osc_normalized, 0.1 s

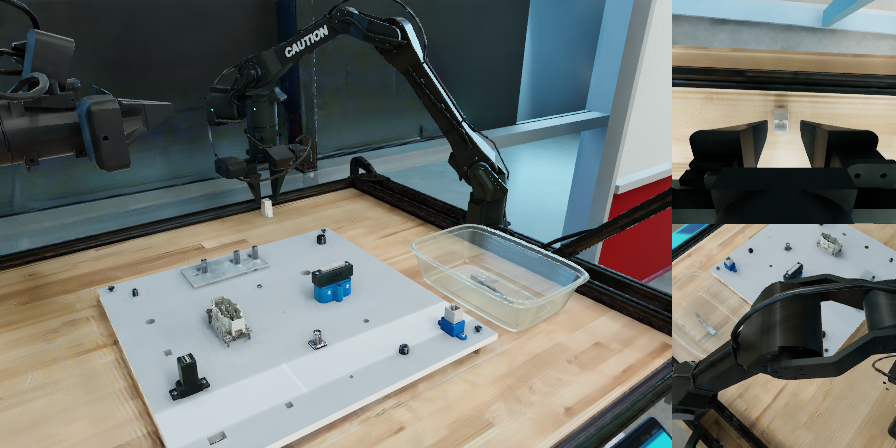R 268 -328 40, -1 0 -100, -100 -5 1, 34. Camera 696 548 396, -52 -76 -40, -83 56 0

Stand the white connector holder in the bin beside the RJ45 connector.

[-0.001, 0.000, -0.013, 0.000, 0.000, 0.000, 0.25]
